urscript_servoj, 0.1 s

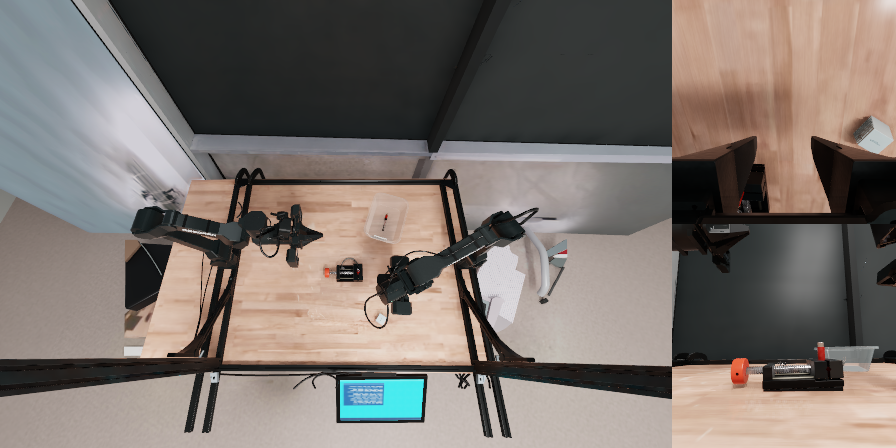R joints 26 98 69 -57 7 27, 293 120 85, 13 -9 -99, 3 100 -9, 44. Camera 484 338 1043, 1 -43 -90, -100 -1 -1
servoj([0.4551, 1.7066, 1.2064, -0.9982, 0.1264, 0.4762])
rq_move(115)

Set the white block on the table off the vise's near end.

servoj([0.5460, 1.7381, 1.2321, -0.9744, 0.1469, 0.7440])
rq_move(94)
